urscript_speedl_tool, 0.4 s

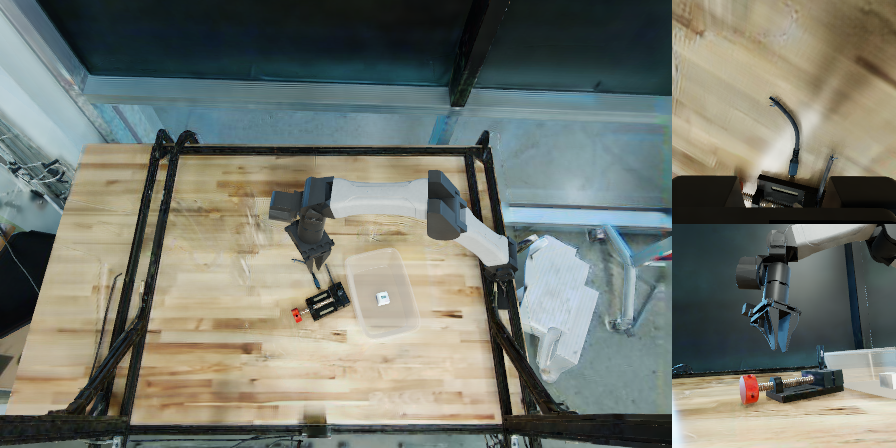R -40 973 322, -15 97 -18, 86 22 46, 18. Camera 1054, 1 91 41, 100 -1 0

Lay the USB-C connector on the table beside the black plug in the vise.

halt
